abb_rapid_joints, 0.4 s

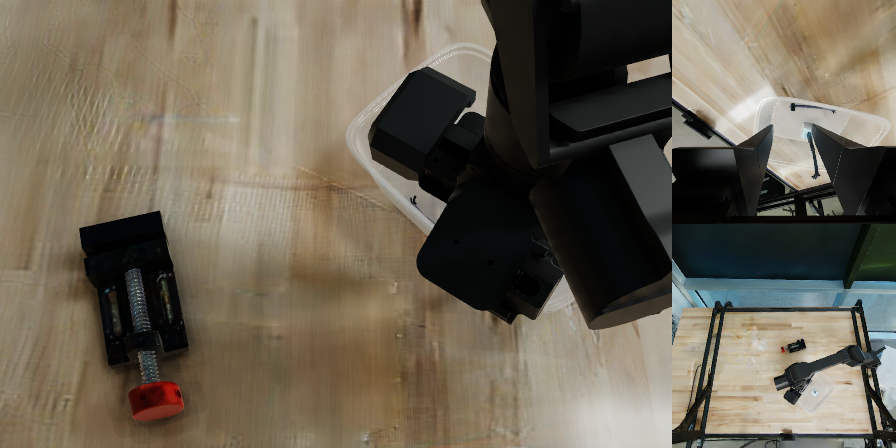R joints 18 131 121 -85 -10 53, 394 160 100, -13 13 -98, -58 -82 -4, 45. Camera 637 38 556, -47 1 -88, -1 100 1
MoveAbsJ [18.1,130.7,121.2,-85.1,-9.6,52.8], vmax, fine, tool0;
g_MoveTo 45.0;

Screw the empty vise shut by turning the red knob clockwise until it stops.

MoveAbsJ [18.0,130.3,122.6,-86.8,-9.5,52.8], vmax, fine, tool0;
g_MoveTo 42.1;
